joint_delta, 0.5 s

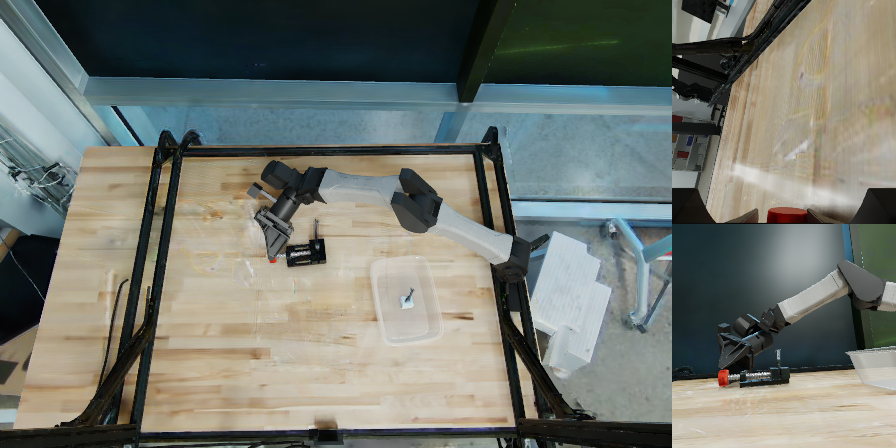R joints -19 161 139 -29 -60 18, 598 -49 29, 59 71 -39, 10 -55 -83, 41. Camera 445 322 1072, -1 -40 -92, -100 1 0

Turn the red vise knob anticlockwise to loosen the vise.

R524410433472640354513
